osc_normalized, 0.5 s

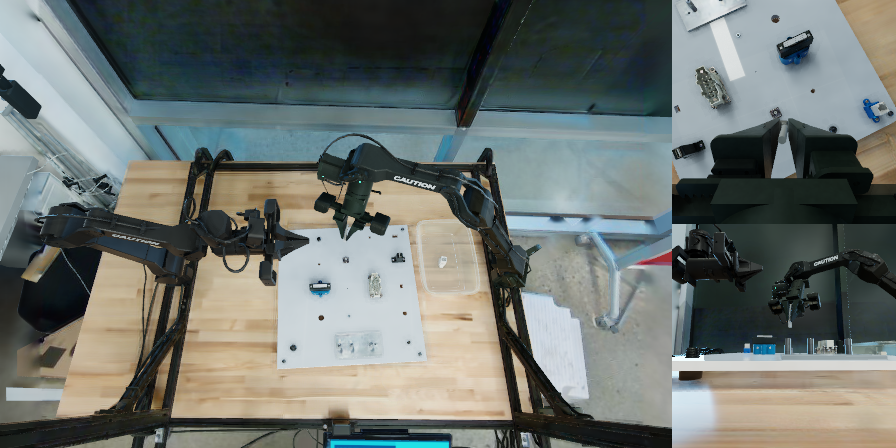R 450 -69 146, 20 47 -86, 92 -39 0, 8. Camera 473 297 1017, 0 -42 -91, -100 -1 0

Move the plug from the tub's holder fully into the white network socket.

[0.376, -0.066, -0.033, 0.129, -0.075, -0.526, 1.00]
